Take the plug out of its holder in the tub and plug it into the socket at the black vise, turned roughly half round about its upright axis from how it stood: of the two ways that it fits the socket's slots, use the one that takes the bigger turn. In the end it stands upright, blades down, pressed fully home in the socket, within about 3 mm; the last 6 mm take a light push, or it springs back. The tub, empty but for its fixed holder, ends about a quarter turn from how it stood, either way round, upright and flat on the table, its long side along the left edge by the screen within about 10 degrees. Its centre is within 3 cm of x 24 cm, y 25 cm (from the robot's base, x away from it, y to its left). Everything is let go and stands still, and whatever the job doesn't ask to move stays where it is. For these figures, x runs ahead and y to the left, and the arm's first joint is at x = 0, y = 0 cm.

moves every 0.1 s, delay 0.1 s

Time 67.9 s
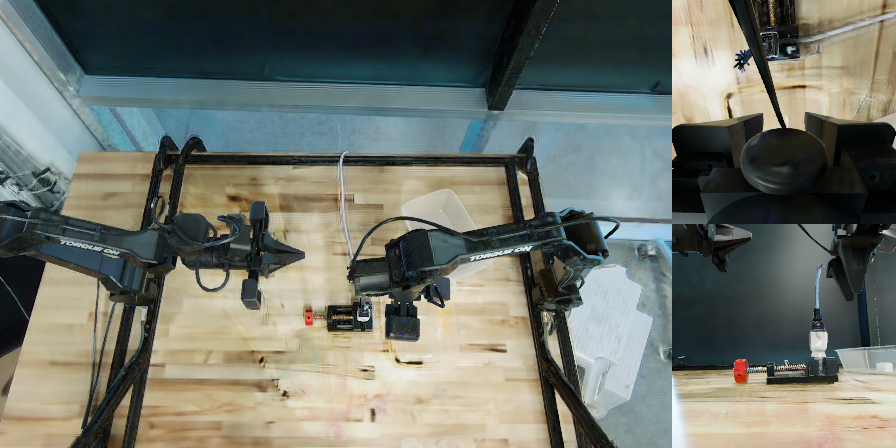C565 R531725316496600499515501599037

R517503518496511502500
R521504522495513503500
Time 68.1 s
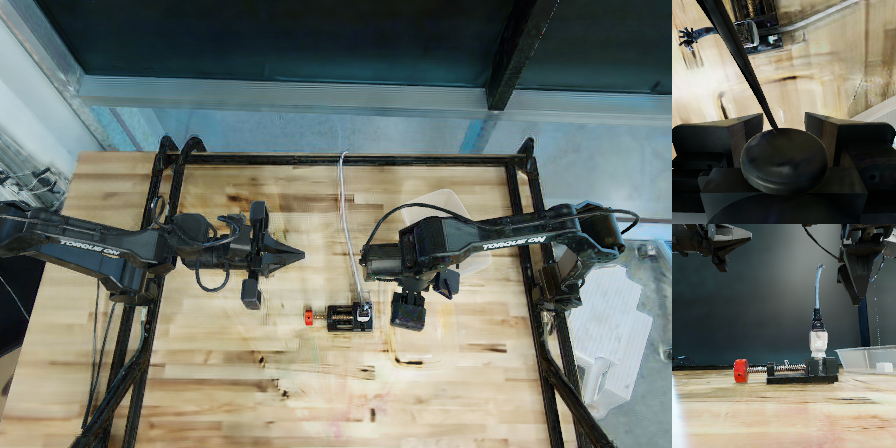C565 R533725318494600497521504598037

R519504520496512502500
R518504519496512502500
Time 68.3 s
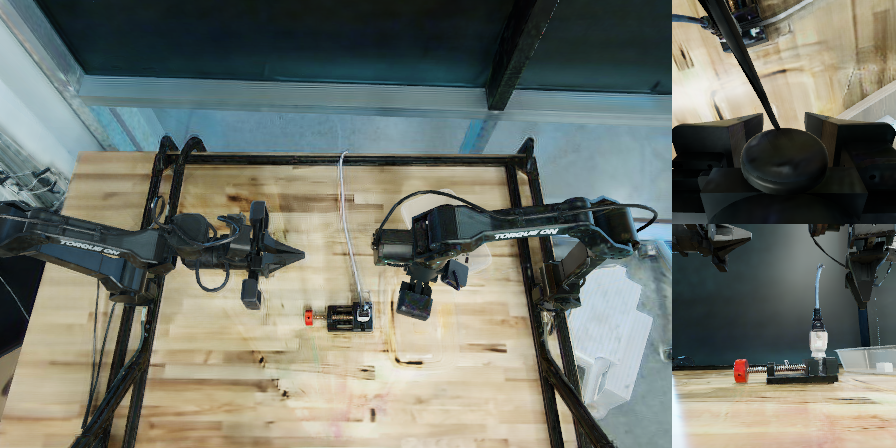C565 R538726324492600495531507595037

R521505522496513503500
R519505520496512502500
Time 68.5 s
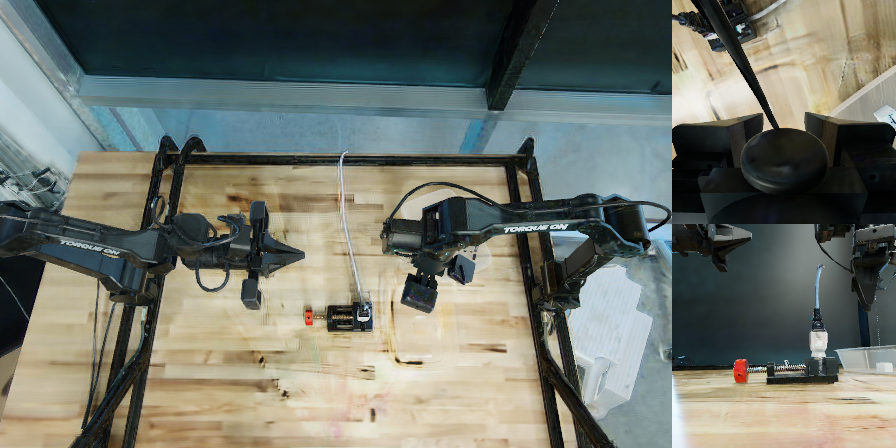C565 R541726326490599494536510593037

R518504519496512502500
R521504523495514502500
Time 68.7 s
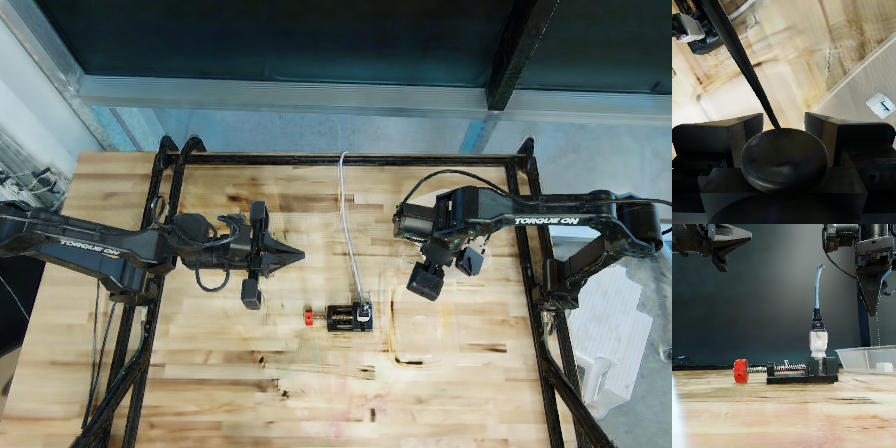C565 R545727331487599491545513588037

R519505520496512502500
R519504520497511502500
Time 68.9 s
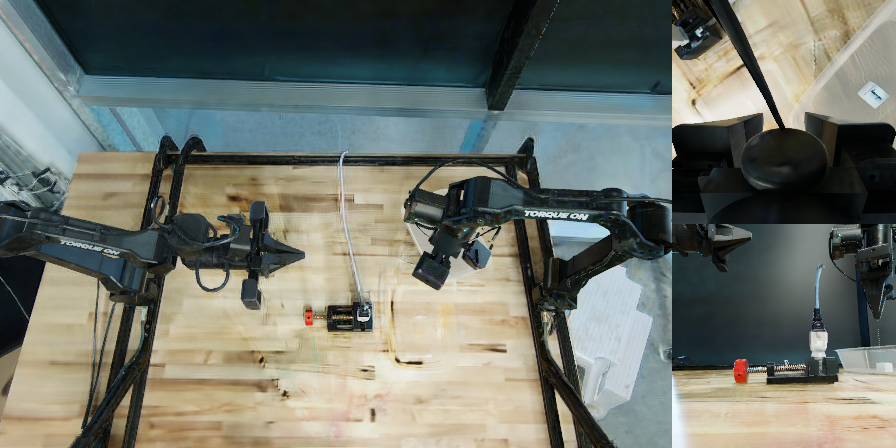C565 R550728336485598490554517582037

R521504522496513503500
R518503520496512502500
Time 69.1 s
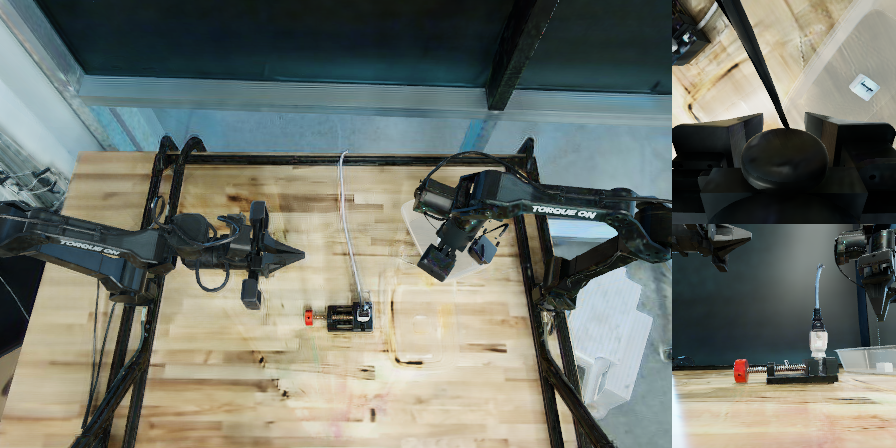C565 R554729341482598489561520577037

R518504519496511502500
R521505523496513503500
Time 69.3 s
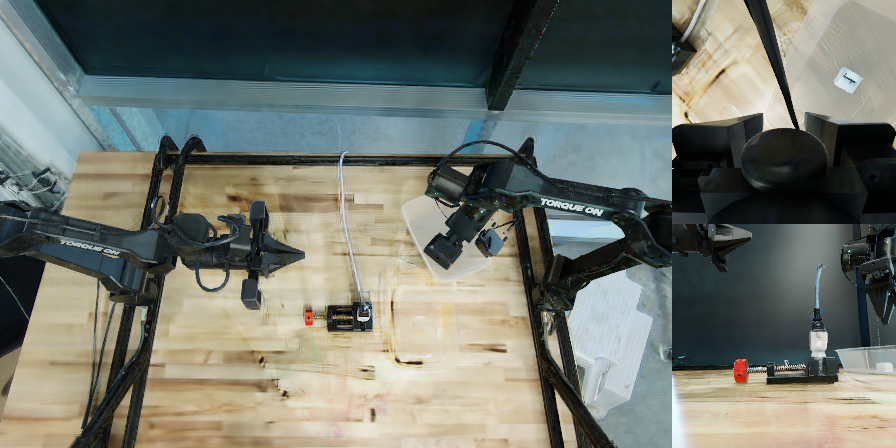C565 R557729344480597488566523572037

R519504520496512503500
R519504520496511502500
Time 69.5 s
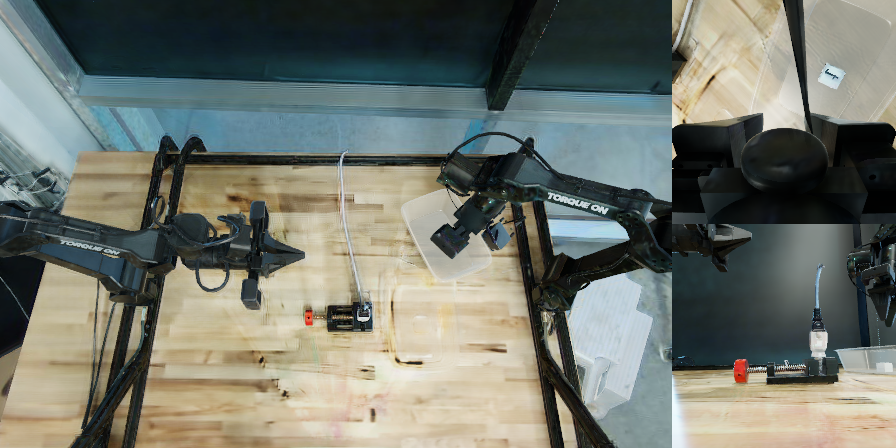C565 R562730349477596487572526564037

R521504522495513503500
R518504520496511502500
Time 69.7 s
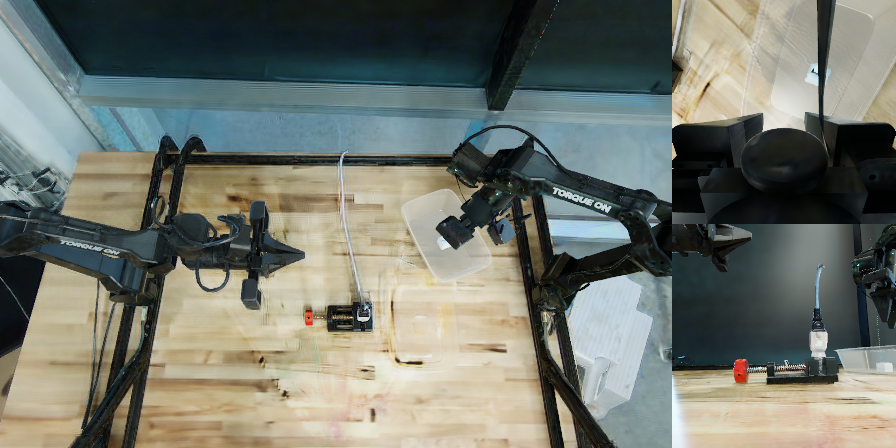C565 R566731353474595486577529557037

R518506518496511502500
R518508518497512503500
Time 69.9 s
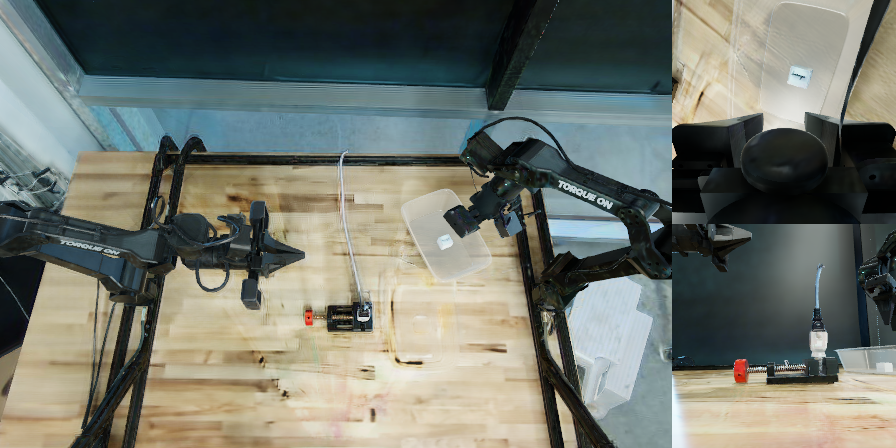C565 R569731356471595486580532550037

R518509518496512502500
R509506509498506501500
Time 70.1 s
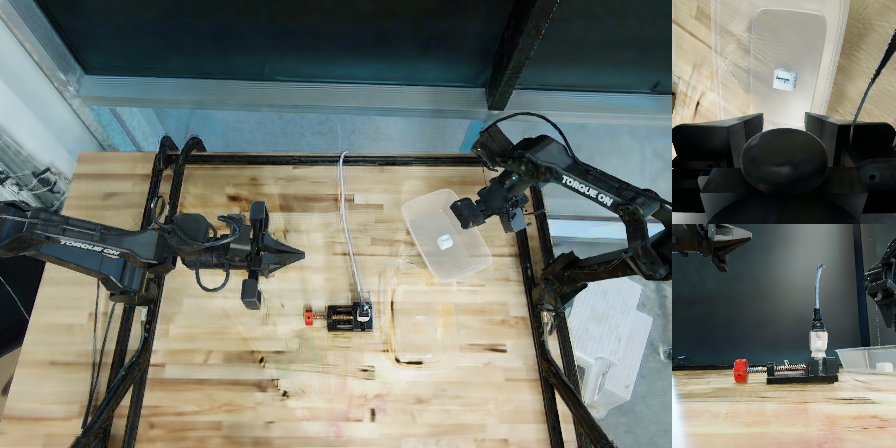C565 R573733360468594486584535542037

R507506507498504501500
R507508506498505501500
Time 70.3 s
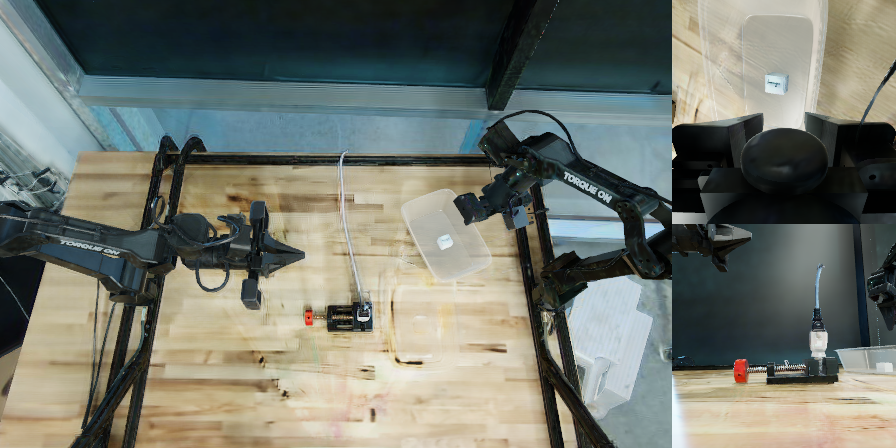C565 R574734361467593486585536540037

R508509507498505501500
R506508505499504501500
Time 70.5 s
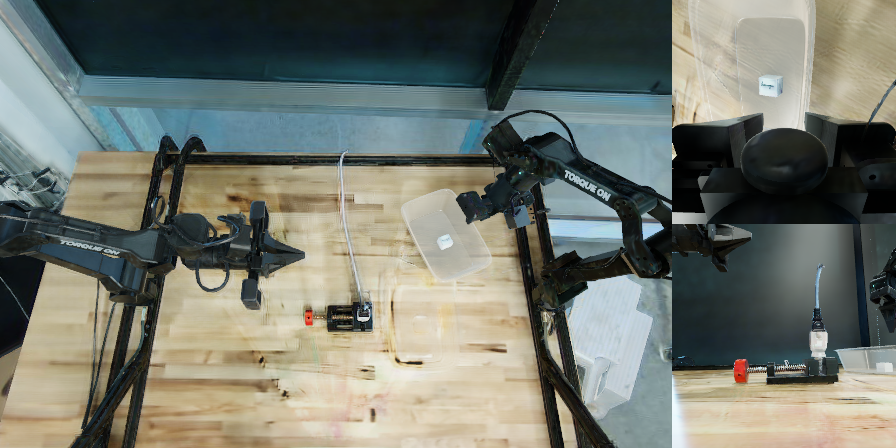C565 R576736363466593486586537536037

R505506504499503501500
R504505503499503501500
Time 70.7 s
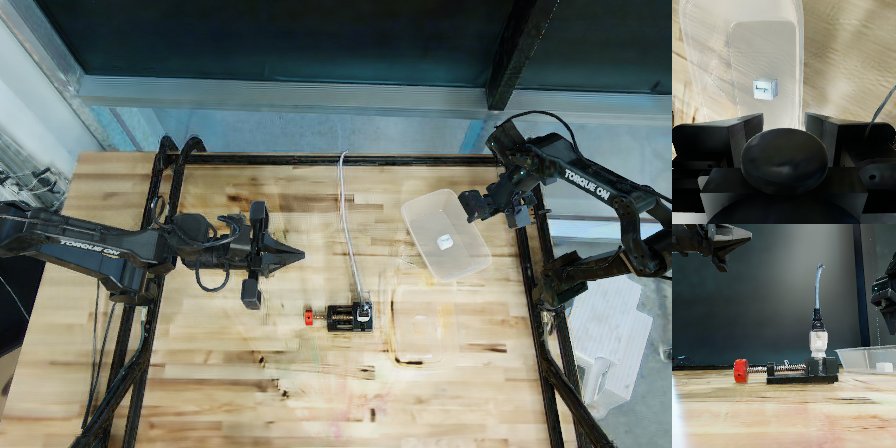C565 R577737364465593487587537534037

R504504503
R504505502499502500500
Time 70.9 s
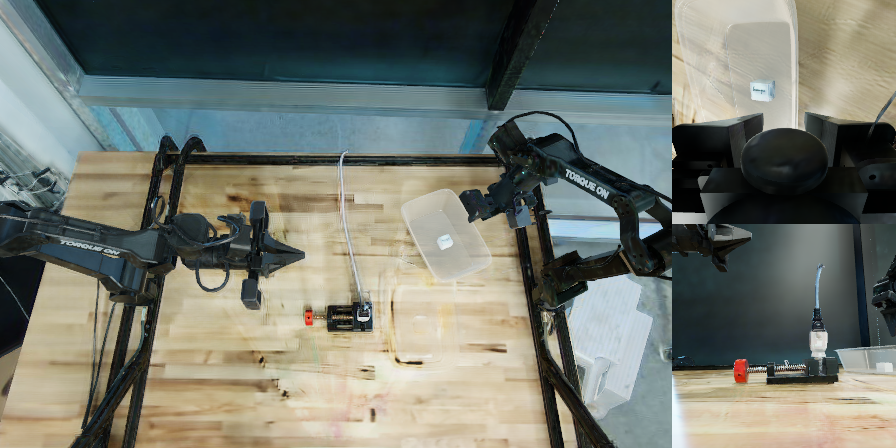C565 R578738364464592487587538531037

R503504503499503500500
R502504502
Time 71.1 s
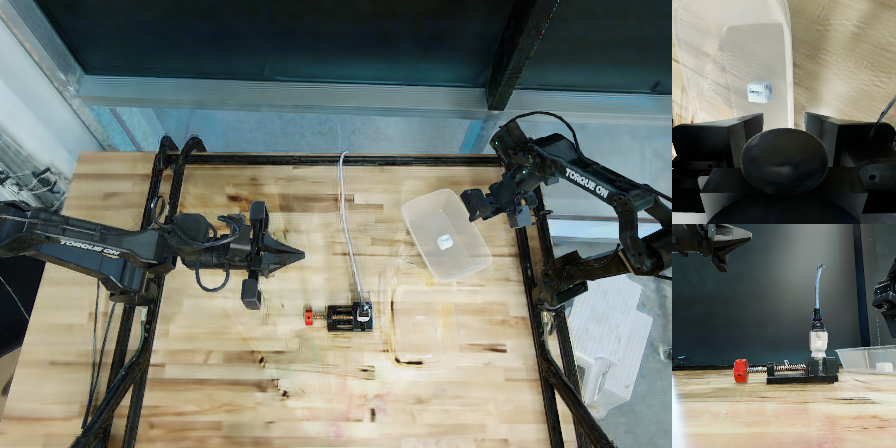C565 R579738365464592487587538531037

R501502501
hold
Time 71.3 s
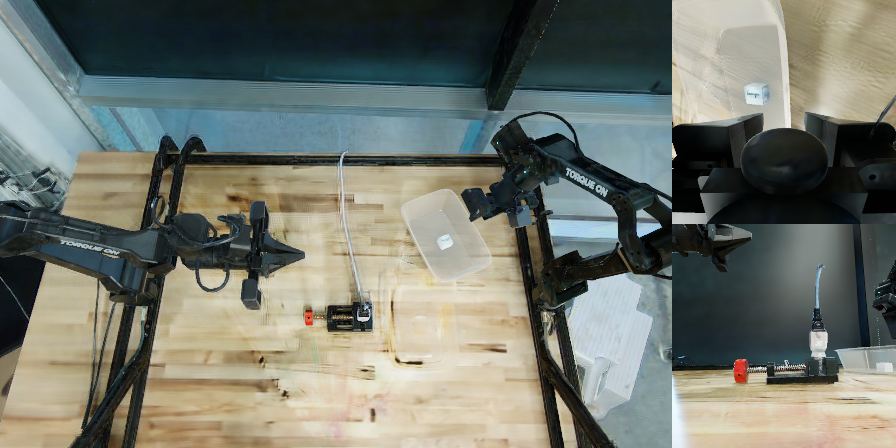C565 R579739365464592487588538529037

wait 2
R496510498500498500500
R493518497501497501500
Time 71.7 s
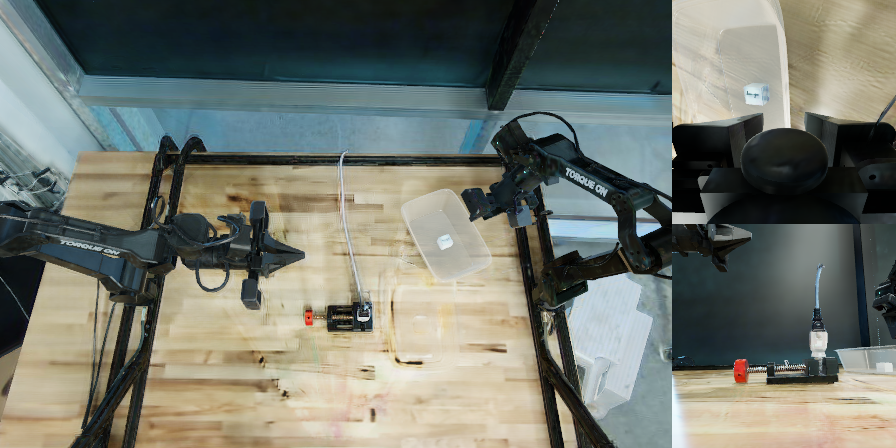C565 R579740365464592487587538530037

R493520497501497501500
R496512499
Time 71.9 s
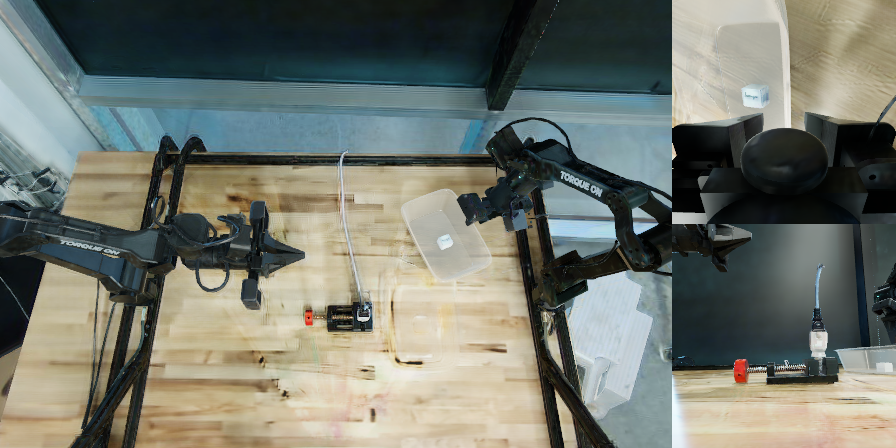C565 R577744364463592487586539532037

R496509499501498500485
R496509499501499500485
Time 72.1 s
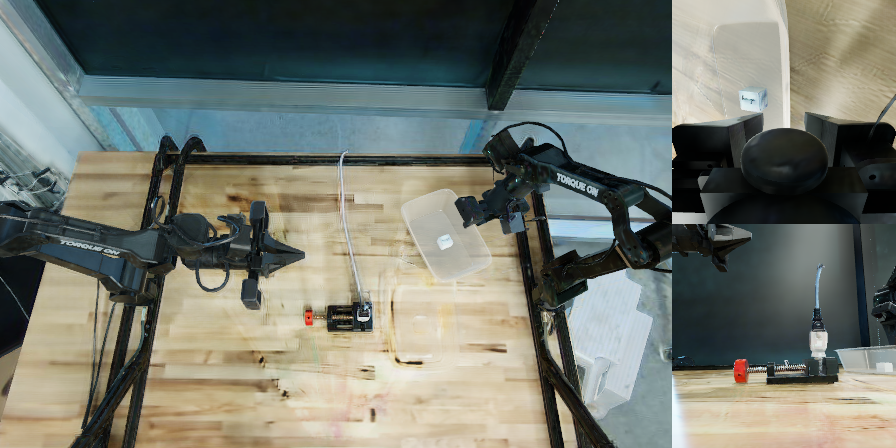C565 R576746364463592487586539533033

R496509499500499500490
R497508499
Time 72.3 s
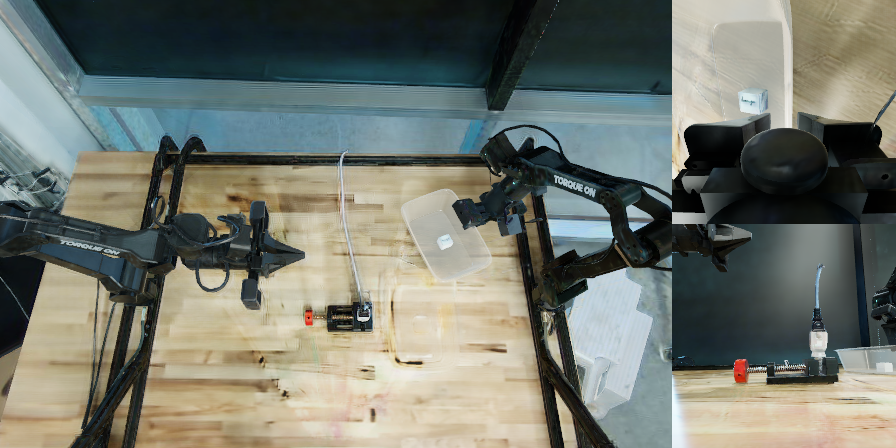C565 R575748364463592487586539534023

R498506499
R498506499
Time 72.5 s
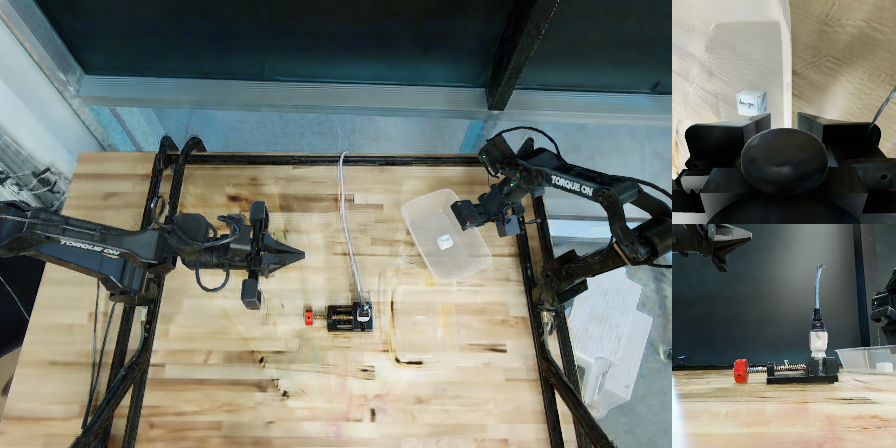C565 R575749364464592486586539534023

R498506499501499500500
R498506500
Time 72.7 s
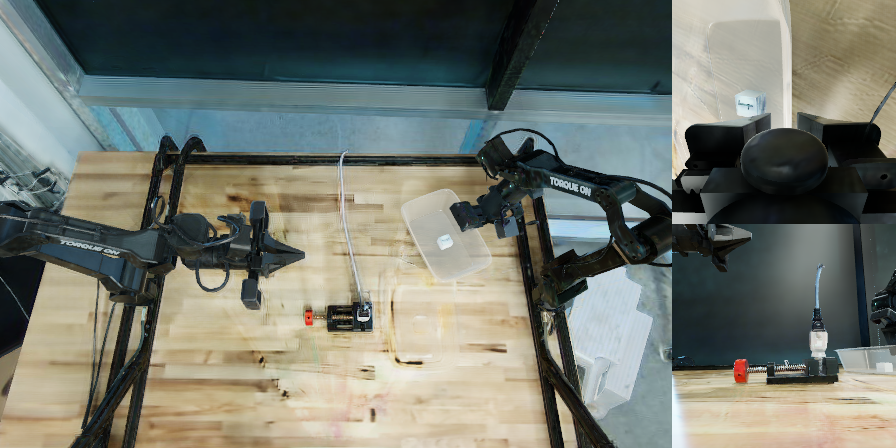C565 R575750364463592487586539534023

R498505500
R499503500500500500477
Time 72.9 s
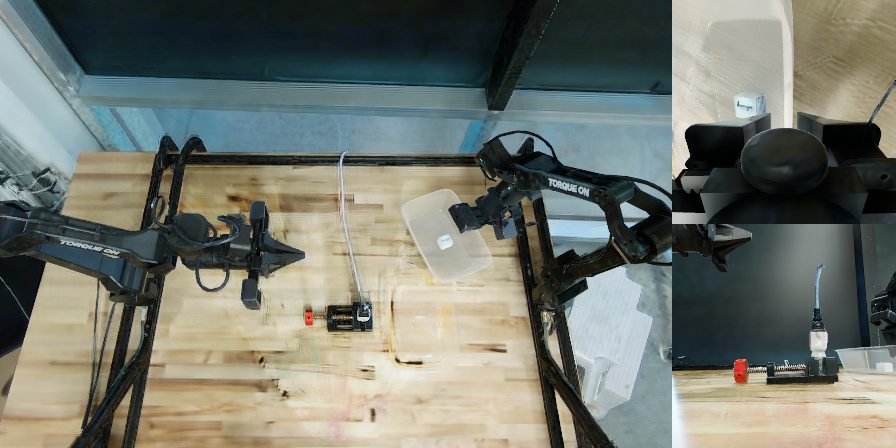C565 R574751363463592487585539535023

R500500500500500500477
R500500500500500500488
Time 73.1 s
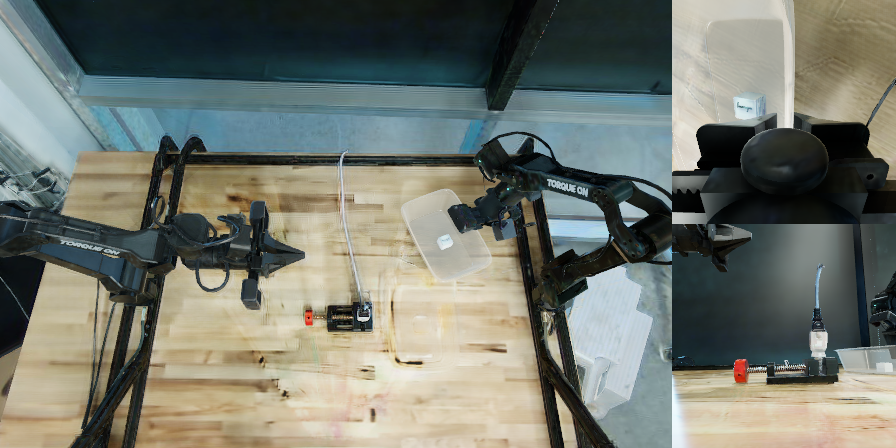C565 R574751363463592487585539535007

hold
hold
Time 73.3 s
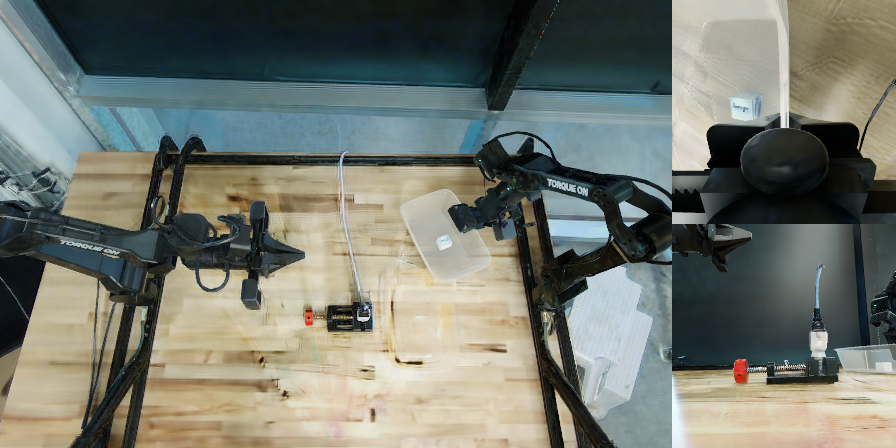C565 R574751363463592487585539535002

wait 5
R499492495
R498485490
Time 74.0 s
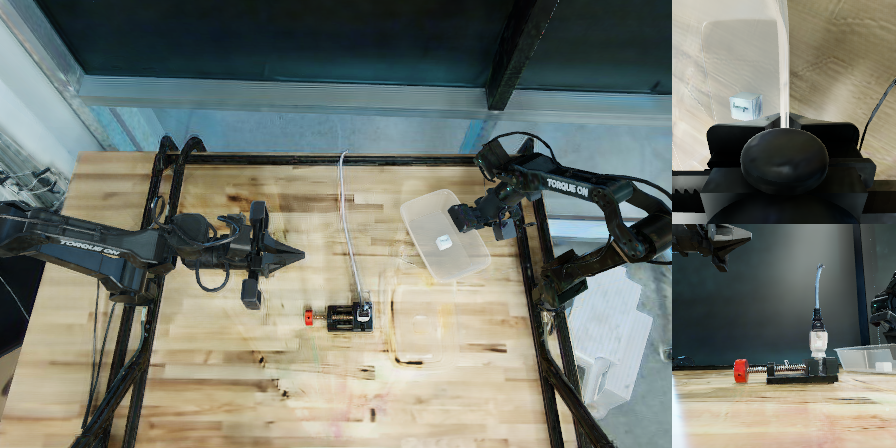C565 R574750363463592487585539536002

R495485479500495500498
R493489469500491500498
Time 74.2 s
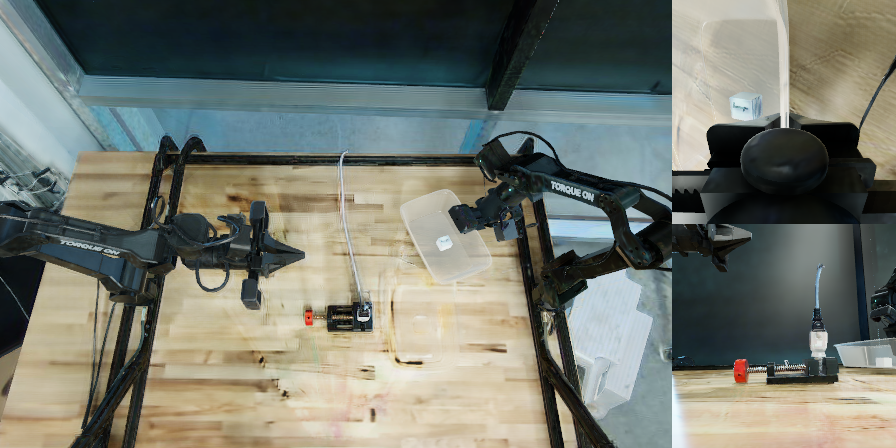C565 R573748360464592487585539536002

R494494472500491500498
R495498471500489500498
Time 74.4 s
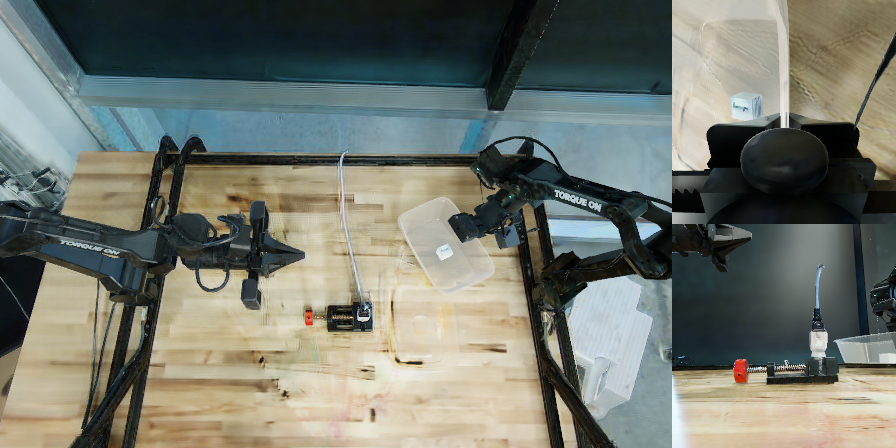C565 R572746354465592484582539542002

R495500467500486500498
R495500471500487500498
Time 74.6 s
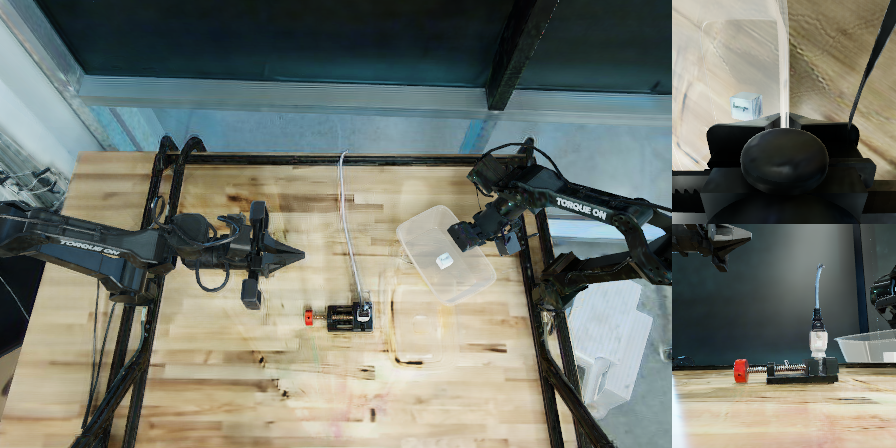C565 R570745347467592480577539550002

R496500472500487500498
R494500468500485500498
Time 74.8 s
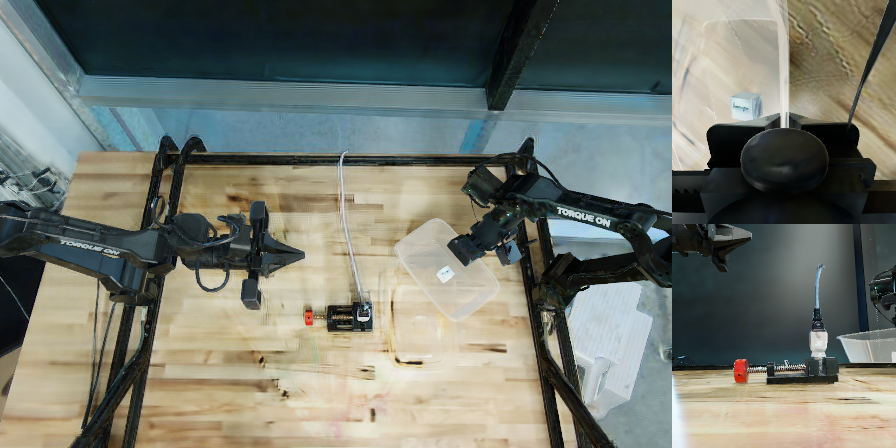C565 R570745343468592478574539555002

R495501471500487500498
R495500471500487500498
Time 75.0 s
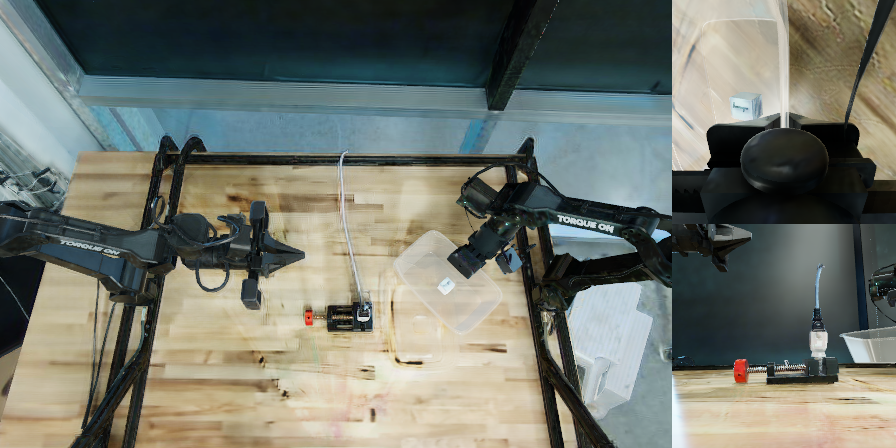C565 R569746336471592475568539562002

R494501468500485500498
R494500470500486500498
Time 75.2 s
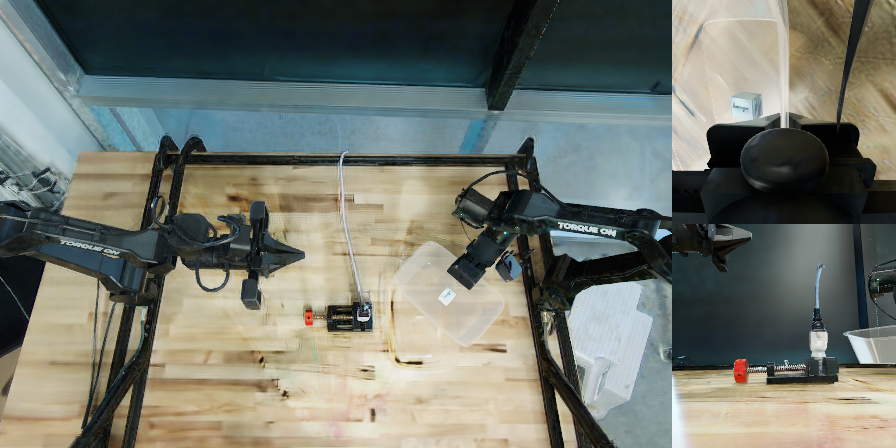C565 R567746328474592471560539570002

R494500471500487500498
R493500467500486500498
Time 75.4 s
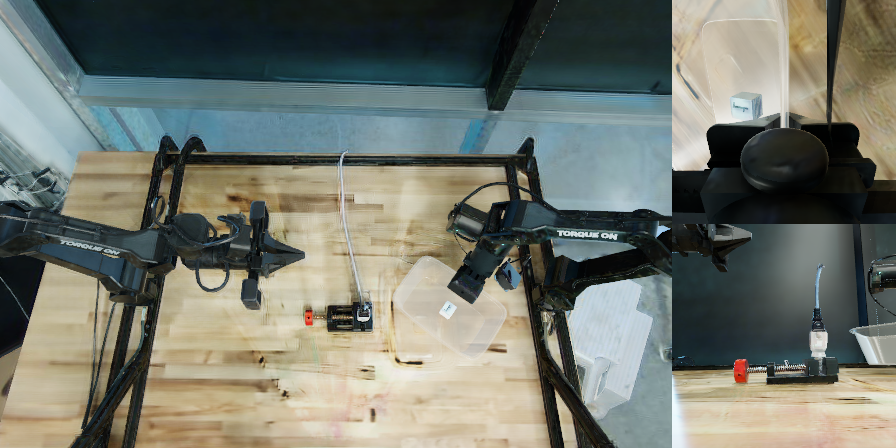C565 R566746323477592469554538575002

R493500469500487501498
R493500469500487500498
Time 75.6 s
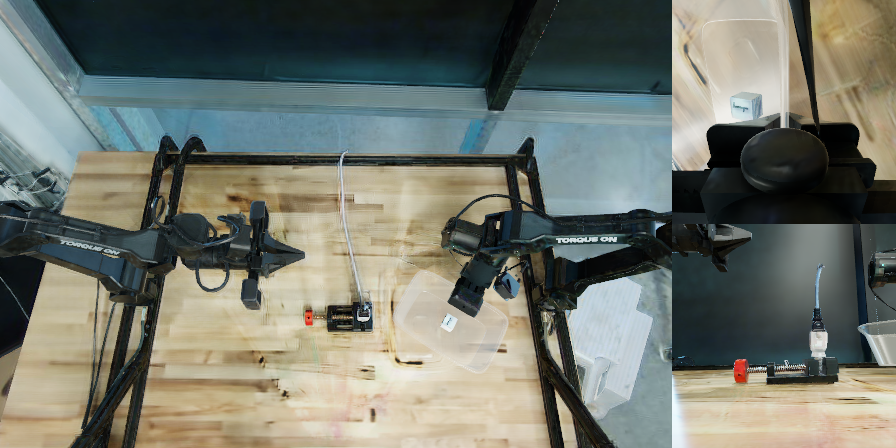C565 R565746318479592467548539579002

R492499466500486500498
R492499468500486500498
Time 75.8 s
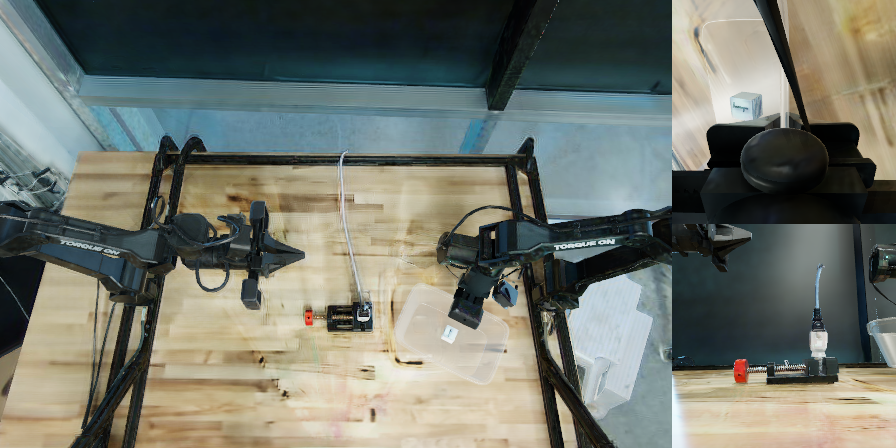C565 R563746309483592465538539584002

R492500468499487500498
R491499466500486501498
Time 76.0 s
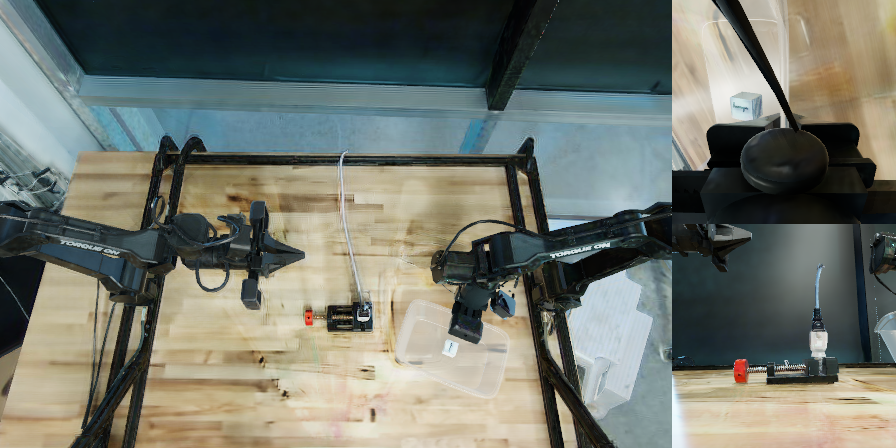C565 R562746304487592464530539587002

R492499466500486501498
R492499467500486500498
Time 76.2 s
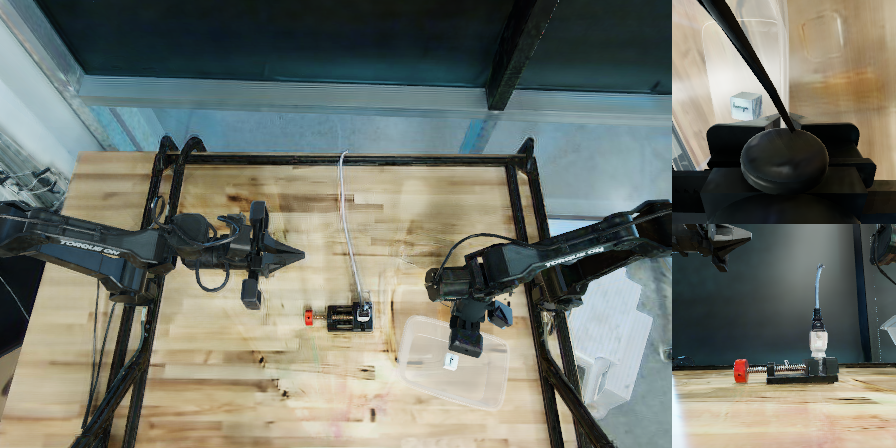C565 R560746296490592463521539590002

R491499465500486500498
R491499466500486501498
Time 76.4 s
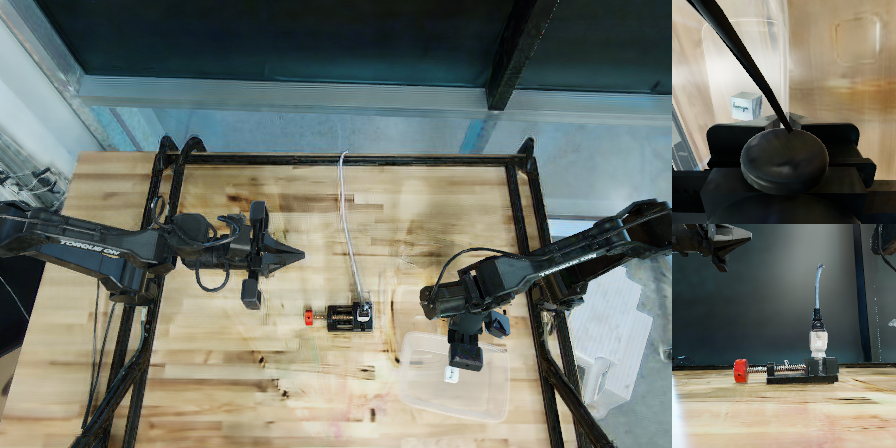C565 R559746292493592462515539591002

R495499480500492500498
R496501484500493500498
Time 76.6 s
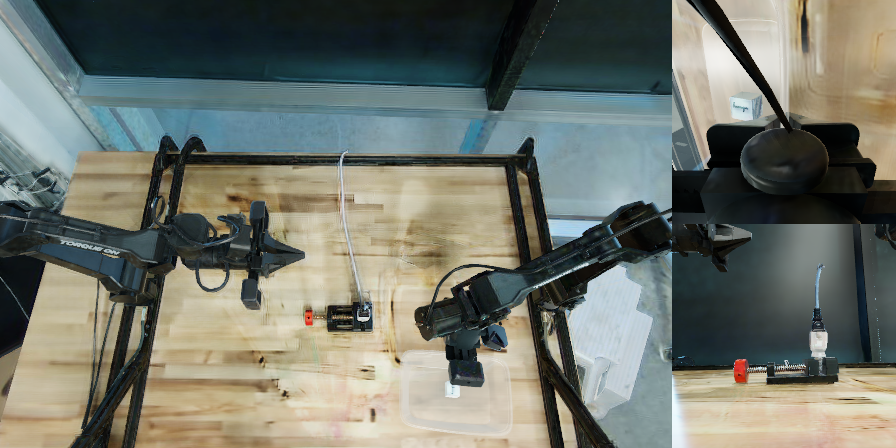C565 R557746285496592462506539592002

R495501482500492500498
R494501480500492501498
